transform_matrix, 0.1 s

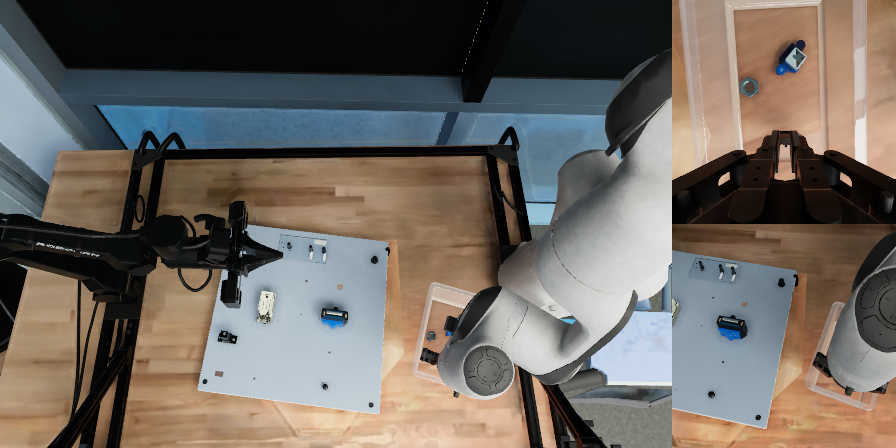R 210 181 51, -6 -15 -99, -94 33 0, 10. Camera 450 305 1070, -1 -40 -92, -100 0 1
matrix: -0.330 -0.943 -0.055 0.210 -0.931 0.334 -0.149 0.181 0.159 0.003 -0.987 0.051; gripper: 0.010

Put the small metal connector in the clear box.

matrix: -0.330 -0.942 -0.052 0.211 -0.931 0.334 -0.147 0.182 0.156 0.000 -0.988 0.043; gripper: 0.000
